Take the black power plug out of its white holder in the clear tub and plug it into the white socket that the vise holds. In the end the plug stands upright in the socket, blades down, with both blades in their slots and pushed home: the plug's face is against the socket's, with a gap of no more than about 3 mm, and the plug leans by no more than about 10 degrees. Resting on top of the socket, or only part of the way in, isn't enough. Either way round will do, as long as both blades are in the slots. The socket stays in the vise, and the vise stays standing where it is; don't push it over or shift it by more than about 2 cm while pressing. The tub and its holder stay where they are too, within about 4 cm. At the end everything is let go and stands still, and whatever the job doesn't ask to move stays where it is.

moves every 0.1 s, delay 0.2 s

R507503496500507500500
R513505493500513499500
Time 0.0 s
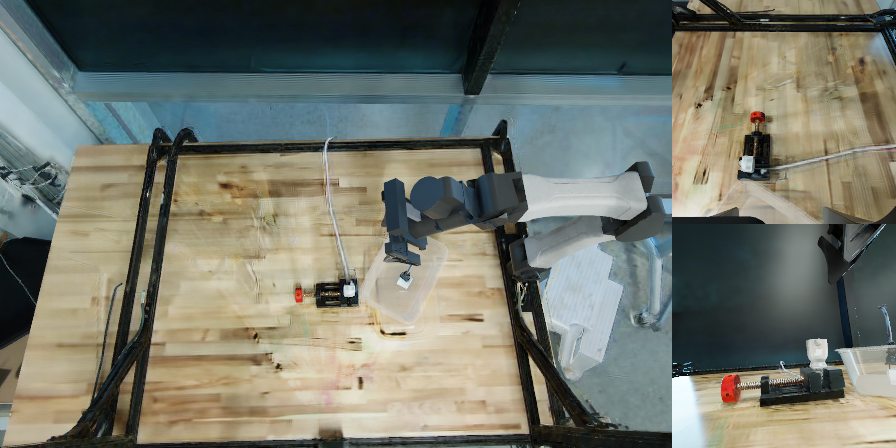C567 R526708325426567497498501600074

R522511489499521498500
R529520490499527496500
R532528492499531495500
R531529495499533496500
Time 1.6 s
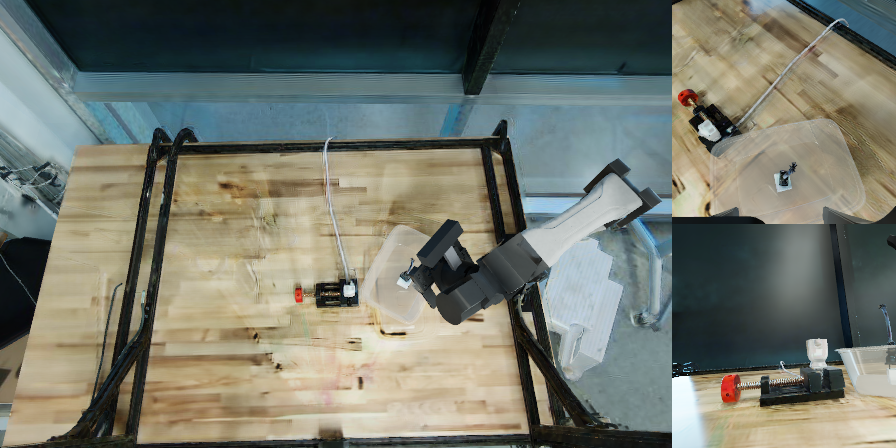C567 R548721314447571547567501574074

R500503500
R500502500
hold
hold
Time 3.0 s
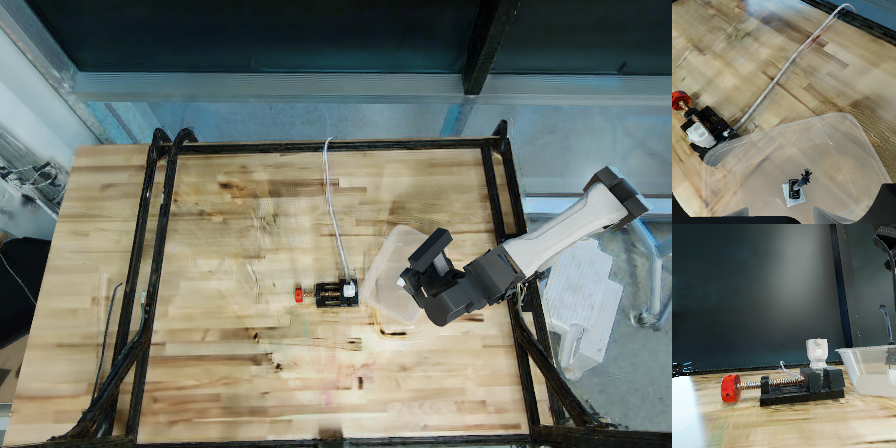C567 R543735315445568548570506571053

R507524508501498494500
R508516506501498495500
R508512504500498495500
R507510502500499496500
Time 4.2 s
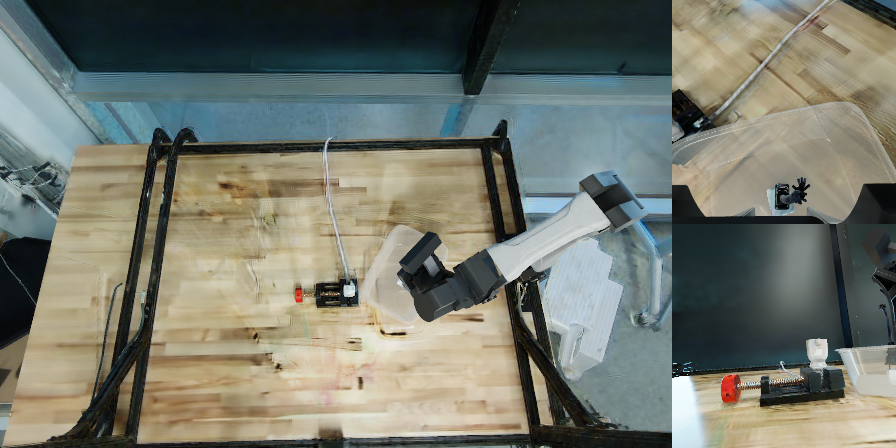C567 R544746318449571549569500572045

hold
R497504503500500500493
R494508506500501500493
R494510508501501499490
R496510508501500498495
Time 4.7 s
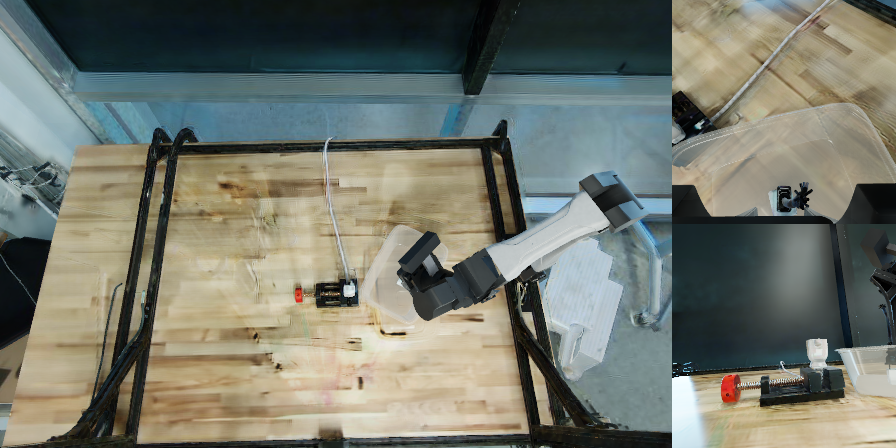C567 R543746319448570548570502572038

R498506505501499499465
R500503503501499499472
R501502501501499499483
R501501500501500499490
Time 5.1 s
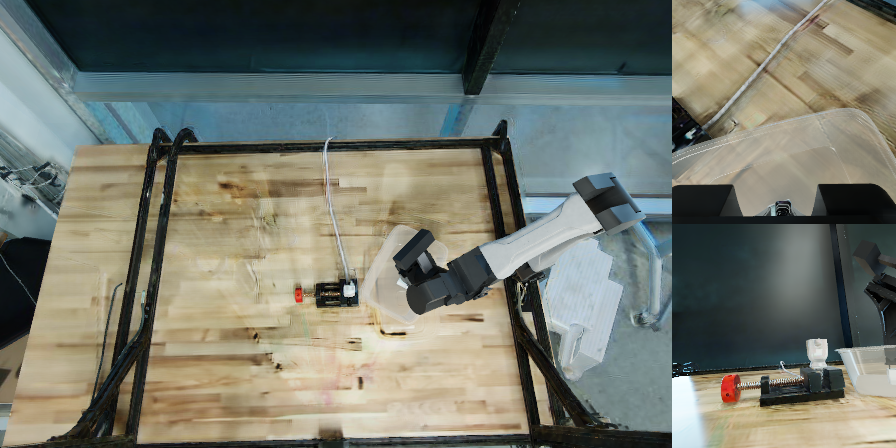C567 R541749321449570549570502571014

R501501500500500499490
R501501500500500499490
R495493498499500502490
R489484495498500504490
R489475495498500504490
R489465495498500504490
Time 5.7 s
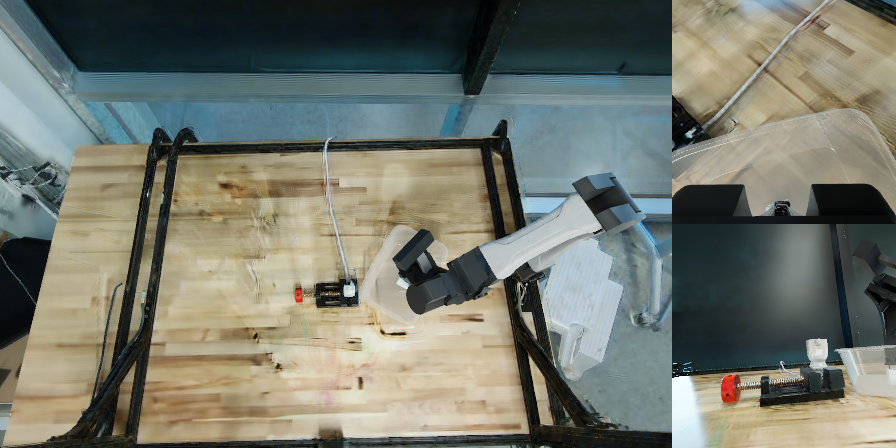C567 R541749321449570549570501572010

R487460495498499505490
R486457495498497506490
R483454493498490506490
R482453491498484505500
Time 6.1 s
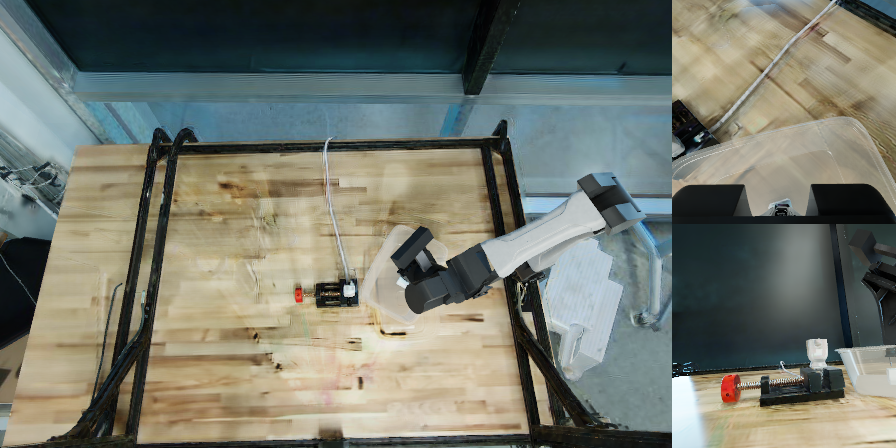C567 R541743320450571549569499572006

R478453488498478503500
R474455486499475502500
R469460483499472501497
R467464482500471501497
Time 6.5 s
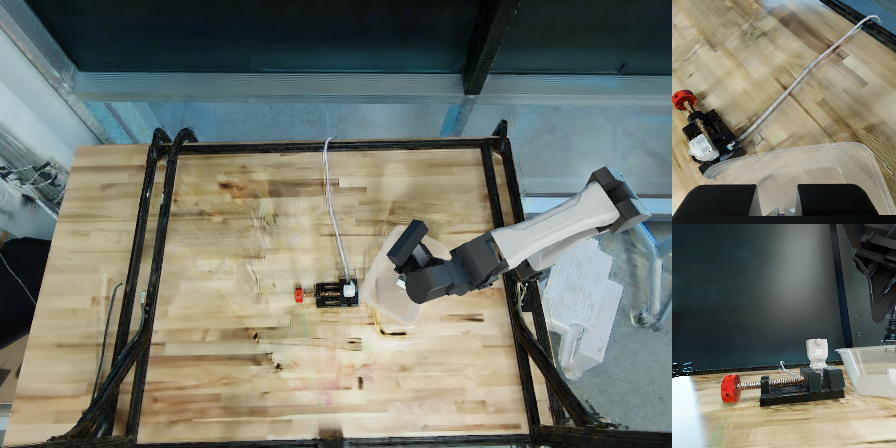C567 R536733318443571540559501581003

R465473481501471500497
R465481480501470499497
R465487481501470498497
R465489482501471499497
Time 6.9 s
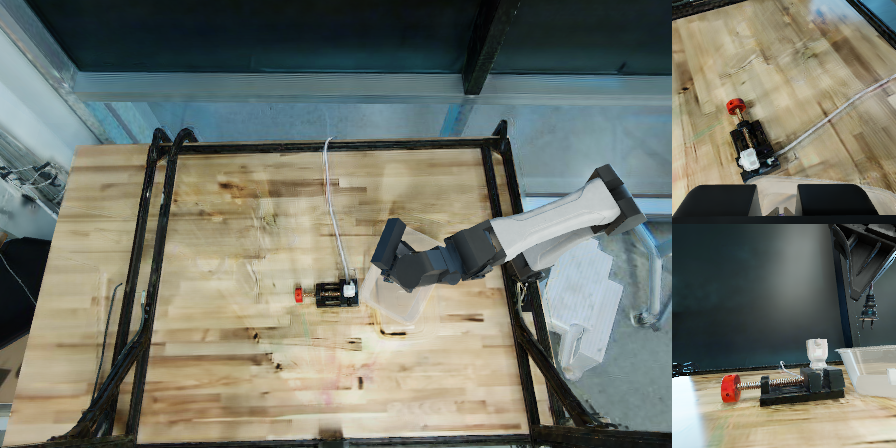C567 R525725314434571524536502593003

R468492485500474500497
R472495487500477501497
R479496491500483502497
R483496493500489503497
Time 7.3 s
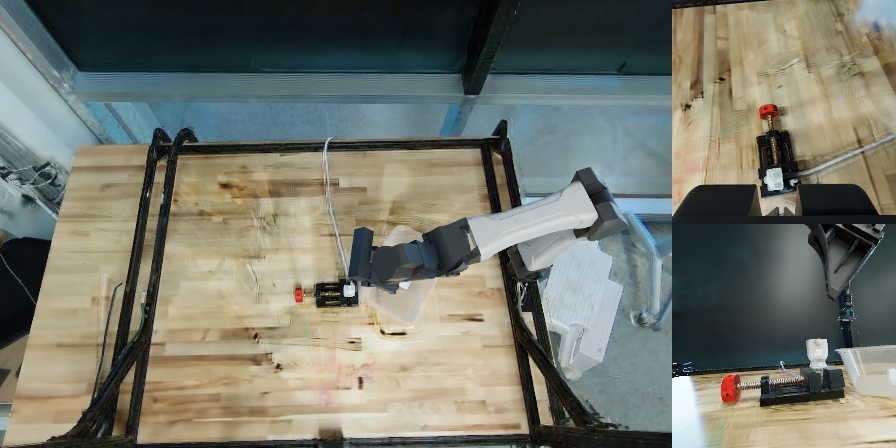C567 R516726310433574507511501599003

R488495496499493503497
R490497500499496503497
R492496500499498503497
R495496500
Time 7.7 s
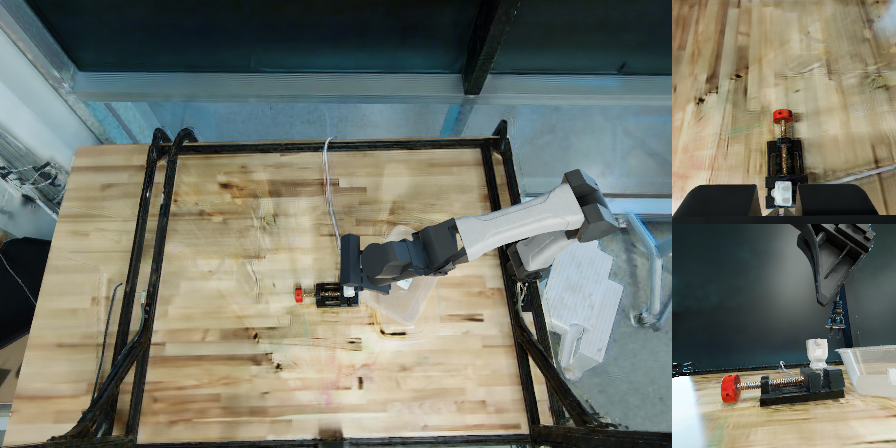C567 R512728309433574499500501600003

R498497499
R498498499
R498497500
R498498500
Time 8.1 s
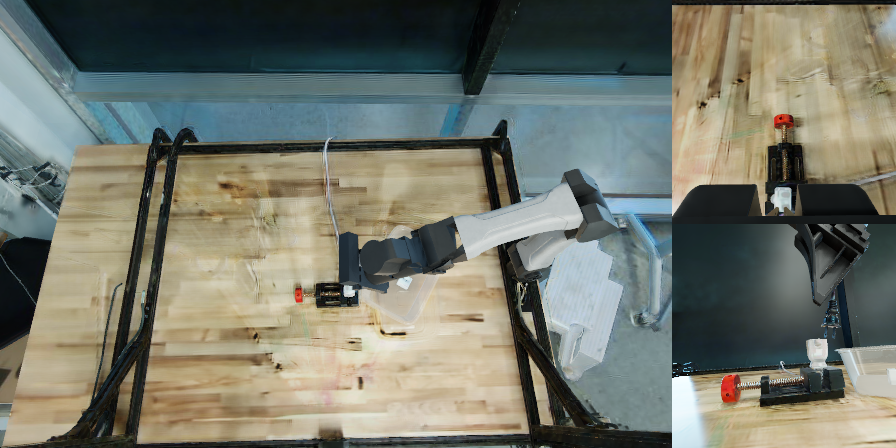C567 R511727309432573498499502600003

R498498500
R498498500
R499498500
R499498500
R499498500
R499498500
R499498500
R499498499
R499498499
R499498500
R499498499
R499498499
R499498499
R499498499
R499498500
R499498500
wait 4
R495489499500500502497
R491478498499500505497
R492480499500508504497
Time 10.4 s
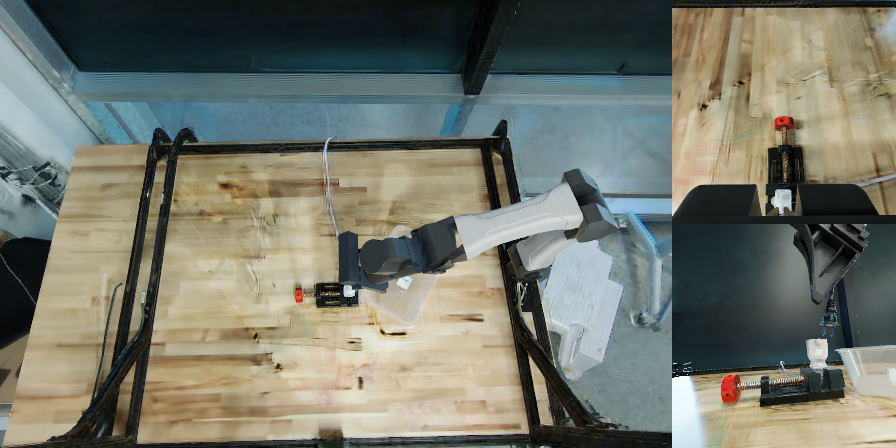C567 R510727309431573498499502600003

R498489501500515501497
R501498505500527498497
R502501507500536498497
R501500509500543500497
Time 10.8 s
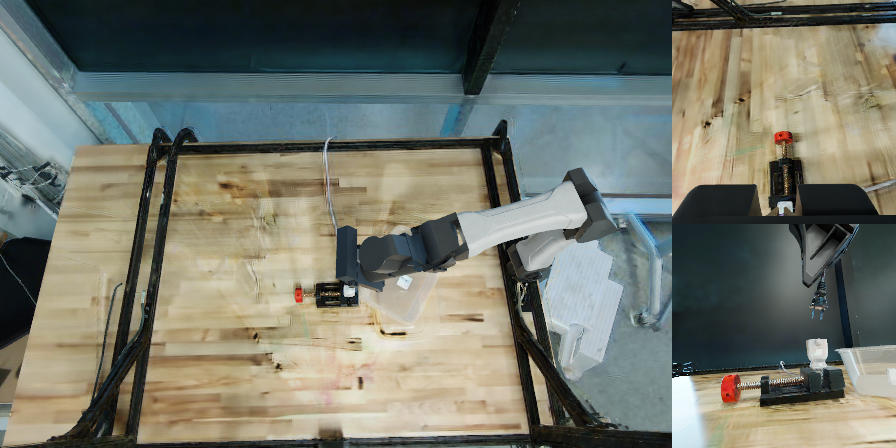C567 R508720309429570502505502600003

R500496512500546502497
R498495513500548504497
R497494513501549506497
R496495510501544507497
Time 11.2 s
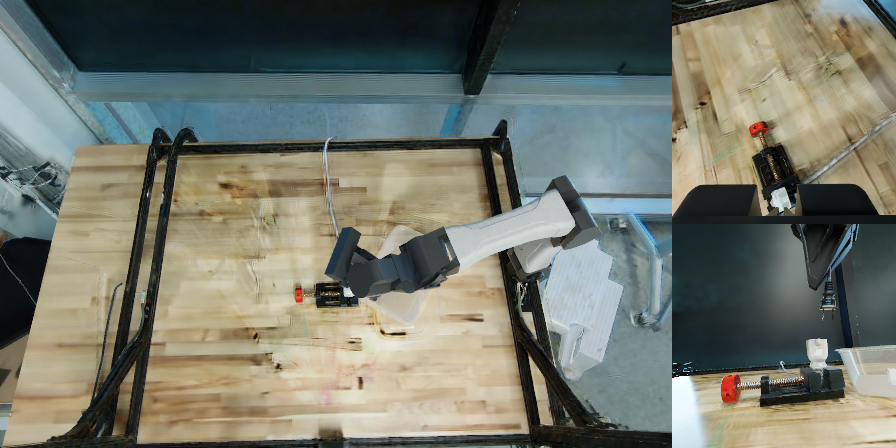C567 R510722310441576528540498591003

R495495507501539509497
R494495505500527510497
R493496503500516510497
R496497502501509507497
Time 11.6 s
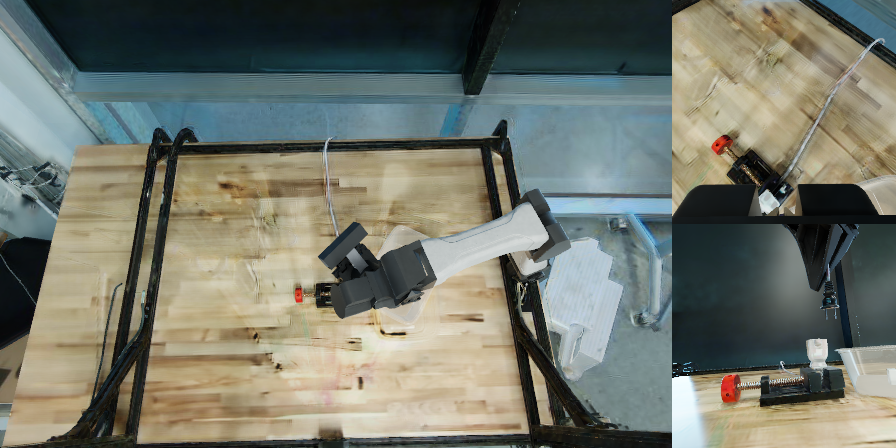C567 R510721313458575550573495568003

R499498501502505503497
R500499501502503502497
R500501501502502501497
R501501500
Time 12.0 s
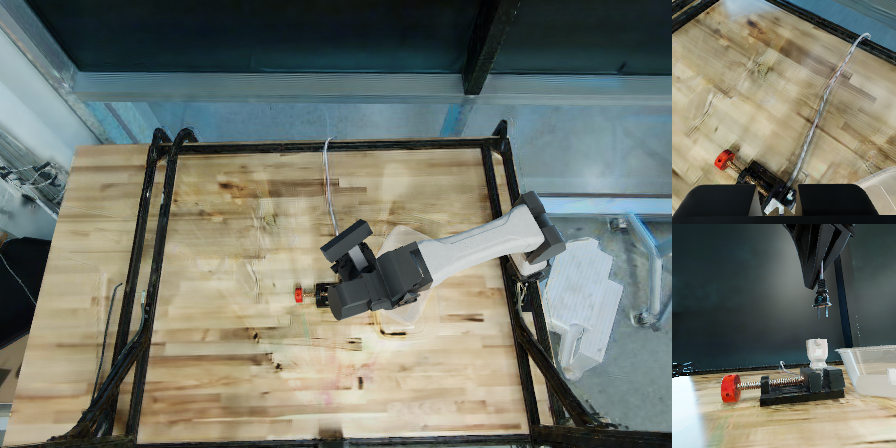C567 R509720313458573554579501561003

R501502501
R501502500
hold
hold
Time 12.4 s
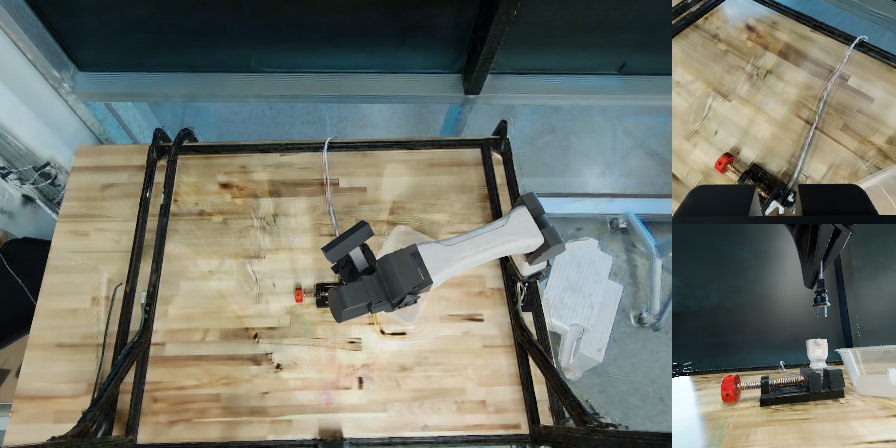C567 R509720313458572555580501560003

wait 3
R498502498498490499497
R495503496496481498497
R498506496494471495497
R503501497493465493497
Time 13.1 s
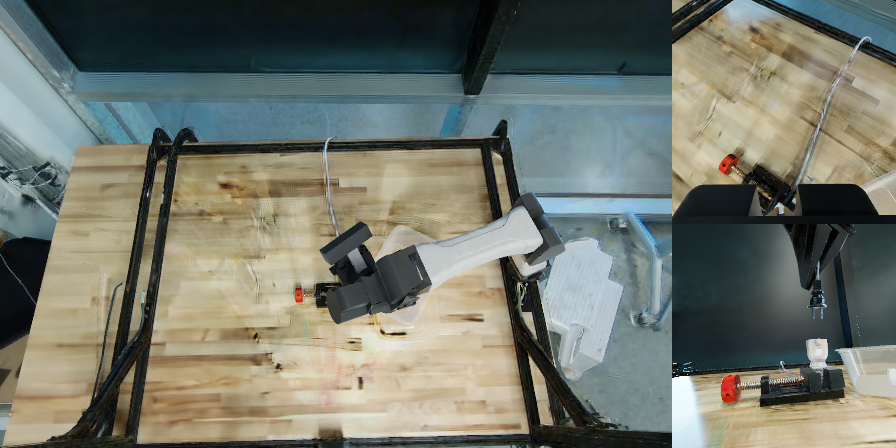C567 R506721312455572554578502562003

R504498499492462493497
R505499498492459493497
R506503495492459493497
R506504494492459494497
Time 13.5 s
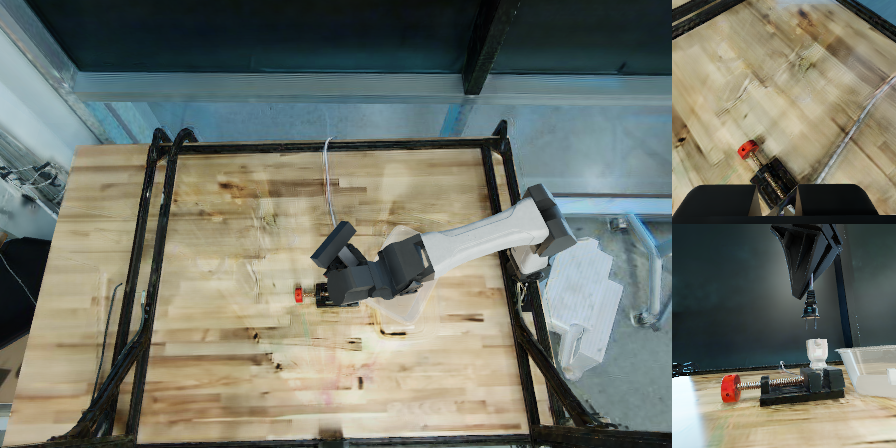C567 R503724311445576534557505582003

R506502493494467496497
R506499493495476499497
R506495494496484501497
R506493496497490501497
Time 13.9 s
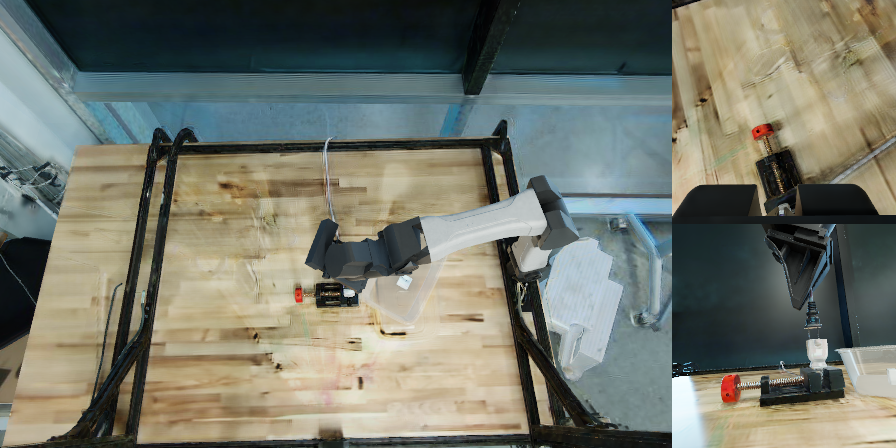C567 R503728311444582511530507595003

R505491499497494502497
R504490500497496502497
R504490500497497502497
R504490500497497503497
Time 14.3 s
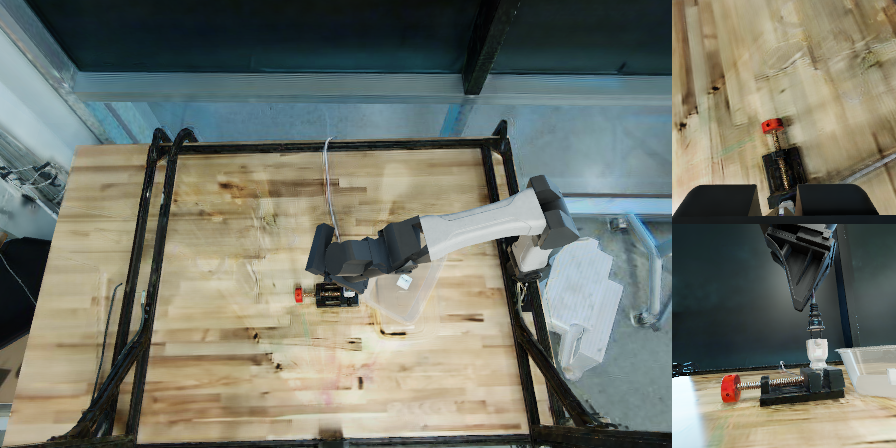C567 R504729310444583505522508597003

R504492500498498502497
R502494501
R500498501
hold
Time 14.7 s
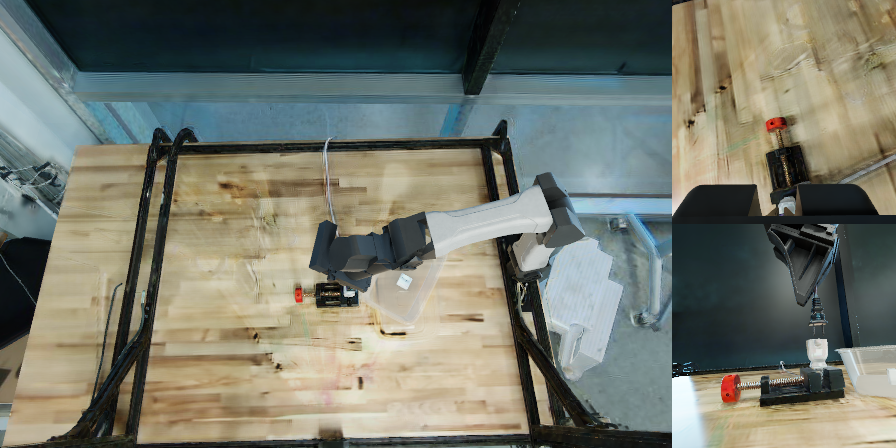C567 R505727310443582502519511598003

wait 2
R499502501
R499503502
R499504502
R499505502
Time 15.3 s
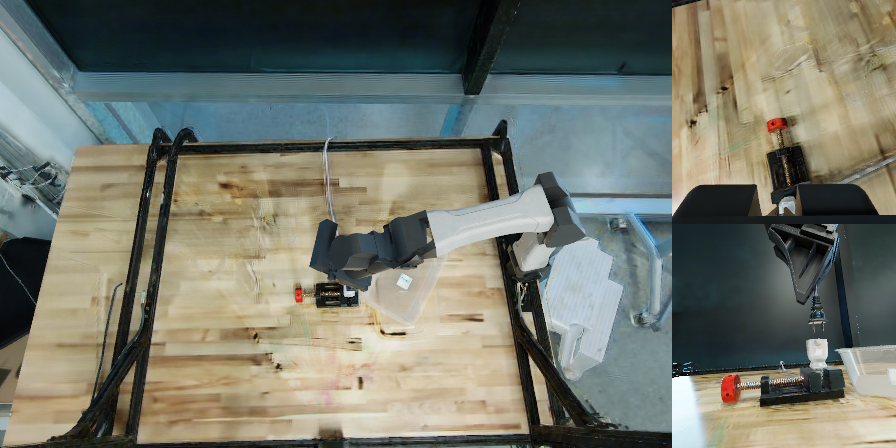C567 R505727310442582501519511598003

R499504501
R499503500
R500503500
R500503500
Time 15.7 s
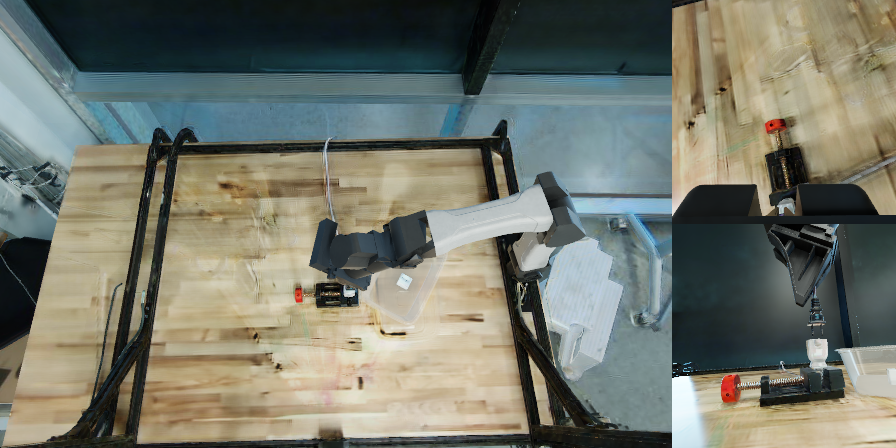C567 R505727310442582502519511598003

R500503500
R499502500
R499502500
R499502500
R499502500
R499502500
R500502500
R500502500
R500502500
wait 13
R500501500
R499502500
R499503500
R500505500
R501505500
R501506500
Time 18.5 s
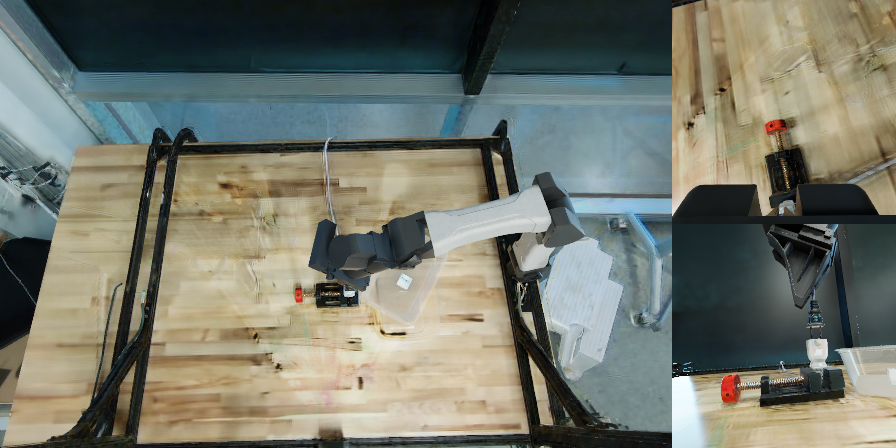C567 R504728310442581502519511598003

R501506500
R501506500
R501506501
R501506501
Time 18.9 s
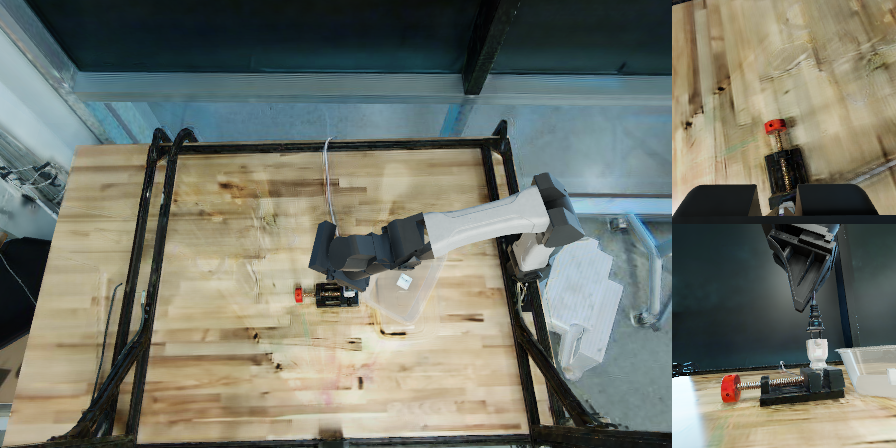C567 R504730310442581502519511598003

R501506500
R501507500
R501507500
R502508500
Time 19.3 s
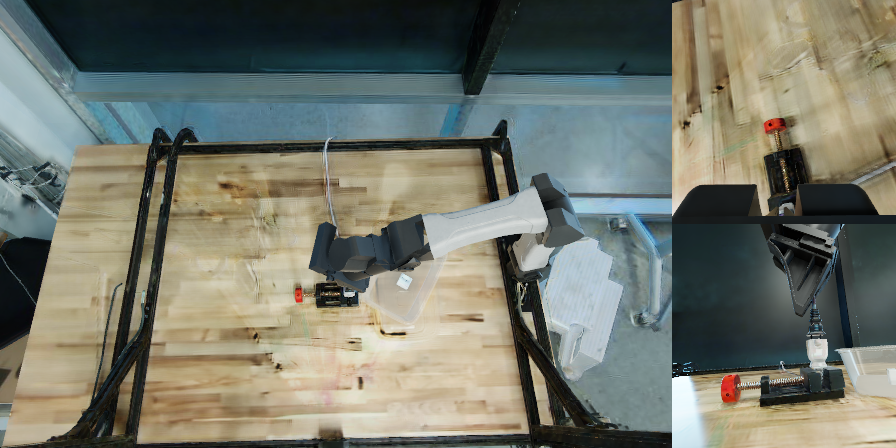C567 R504731310442581502519512598003

R502507500
R502505501
R500500500500500500497
hold
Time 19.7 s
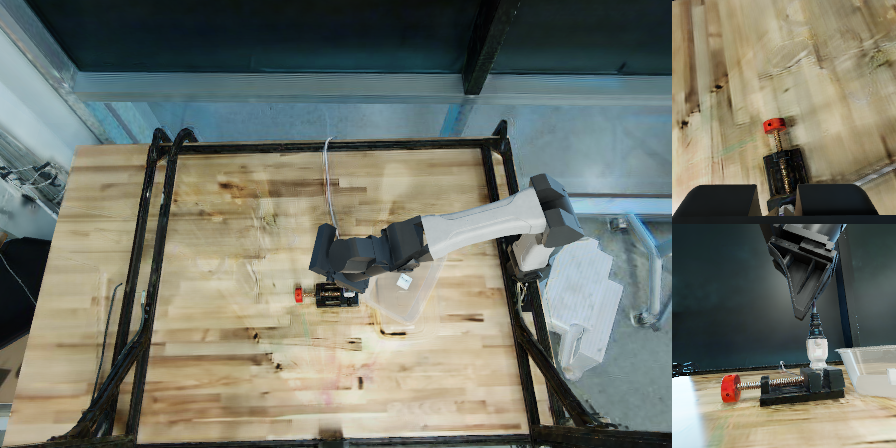C567 R504732310442581502519512598003

hold
hold
R500500501500500500527
R500500500500500500527
R500500500500500500522
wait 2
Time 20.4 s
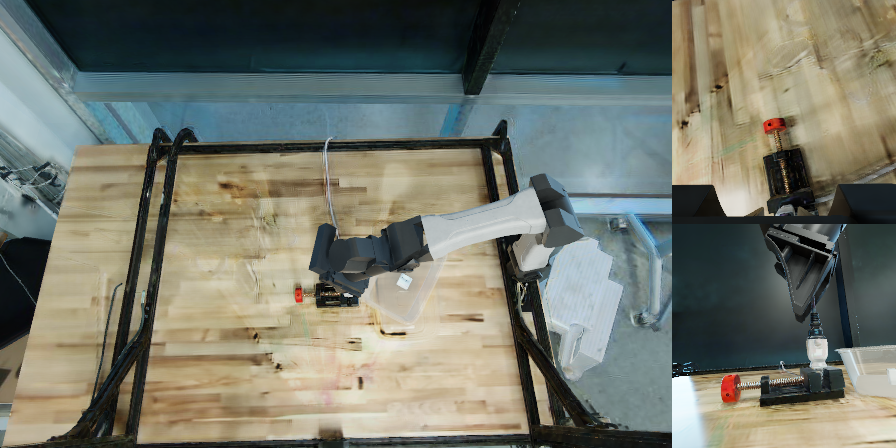C567 R504732310442581502519512598030

hold
hold
R505488500500500500518
R510477500500500500518
R517463499500500501517
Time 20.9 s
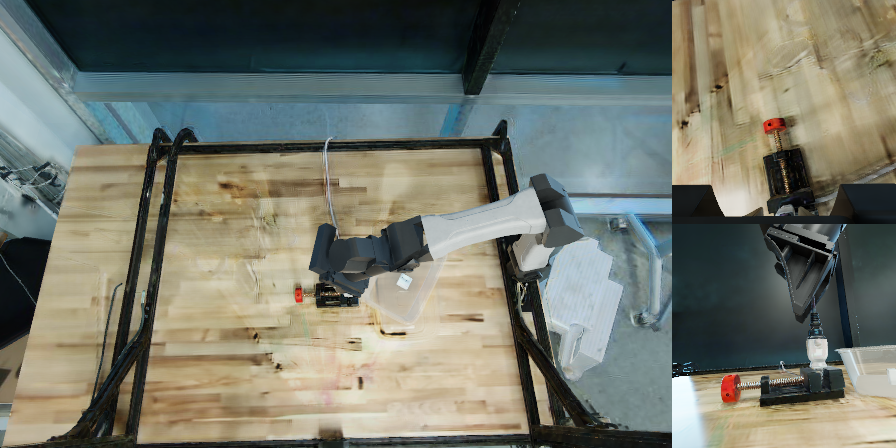C567 R504732310442581502519511598035

R516446498499500505507
R517434496498500509513
R518431495498500511507
R518442494498501510513
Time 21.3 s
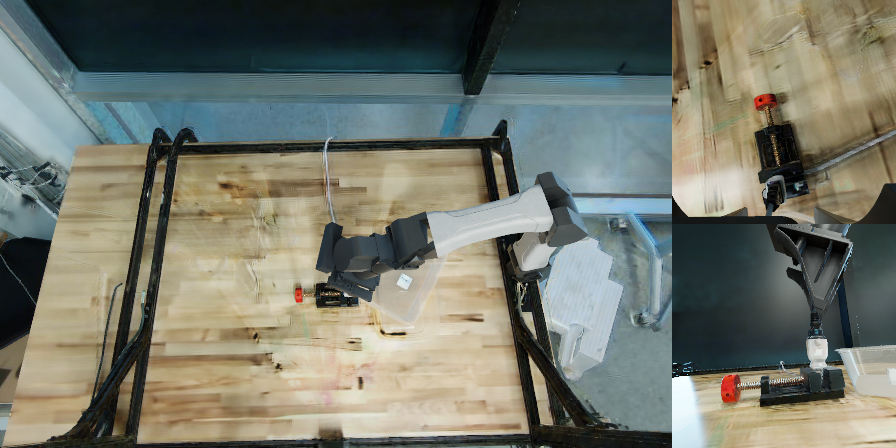C567 R512729311450586503519508598059

R516453496499501508508
R509466497499502507505
R503474499499502507500
R500477500499502507500
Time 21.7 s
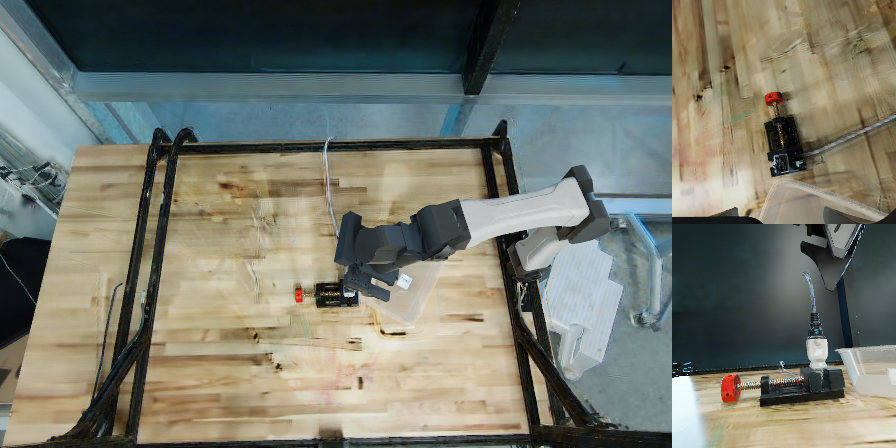C567 R518717310446584501517510598075

R500478500499502506500
R500478500499502506500
R499478500499502506500
R499480500499502506500
R500487499499501504500
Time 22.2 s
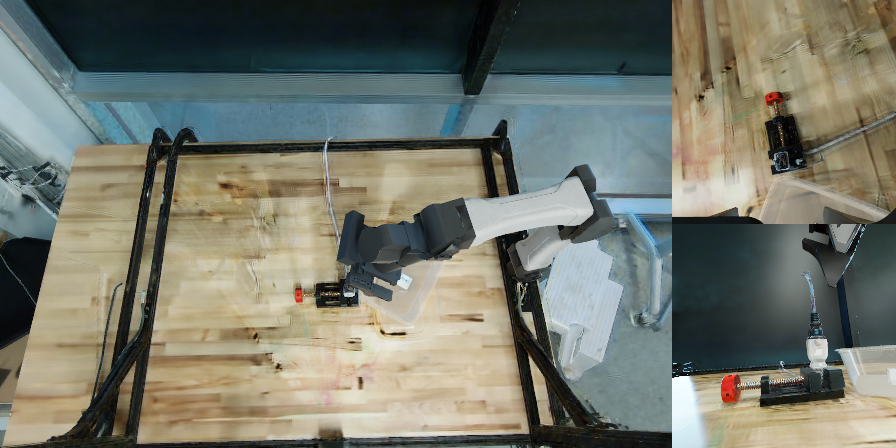C567 R519715310445584501518510598075

R500495499
hold
R500502500
R500503500
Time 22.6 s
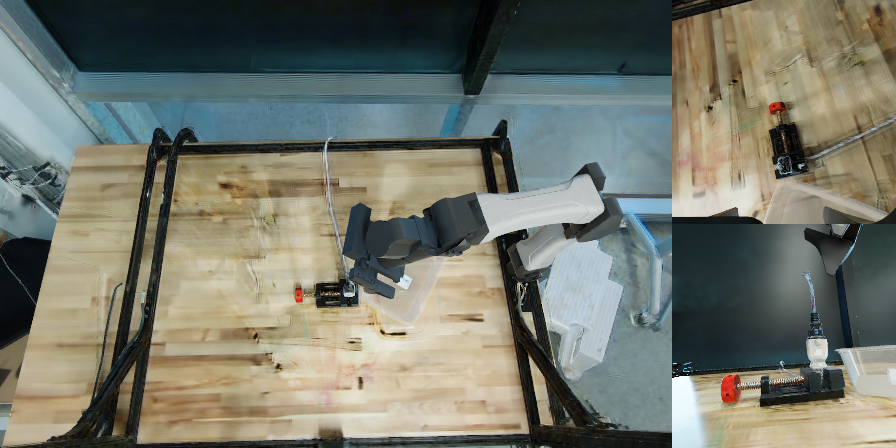C567 R519710310441581501519512598075

R500503500
R499502500
R499502500
R499502500
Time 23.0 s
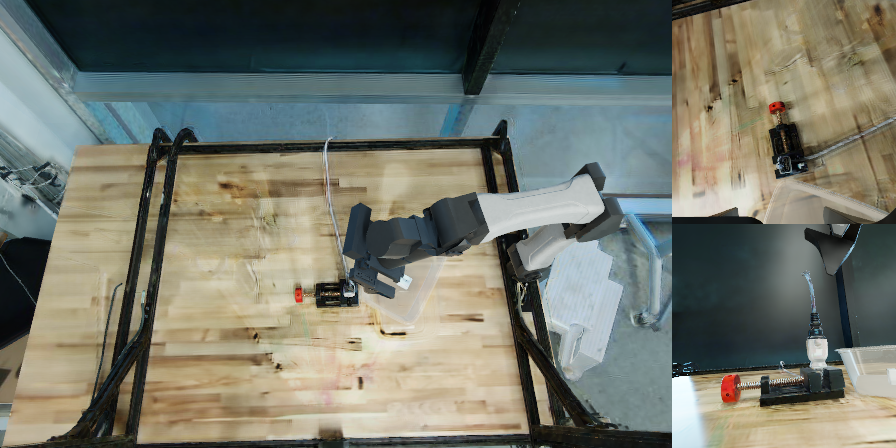C567 R519710310441581501519512597075

R500502500
R500502500
R500502500
R500502500
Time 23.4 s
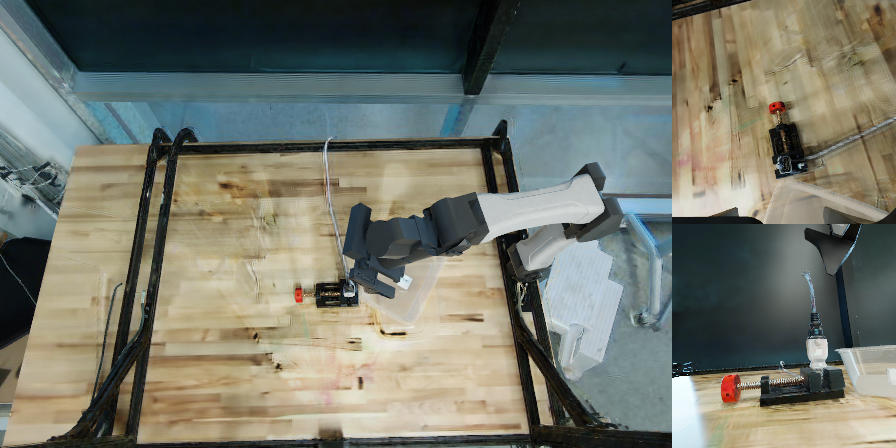C567 R519710310441581501519512597075

R500502500
R499502500
R500502500
R500502500
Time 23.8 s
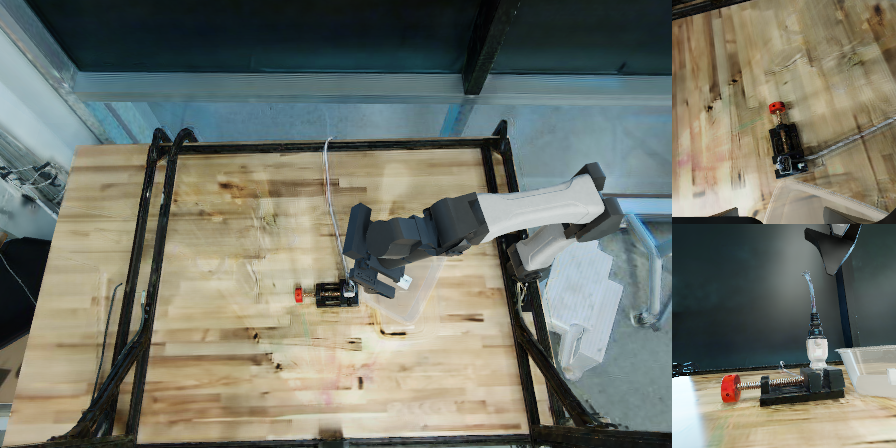C567 R519710310441581501519512597075

hold
hold
hold
hold
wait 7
done
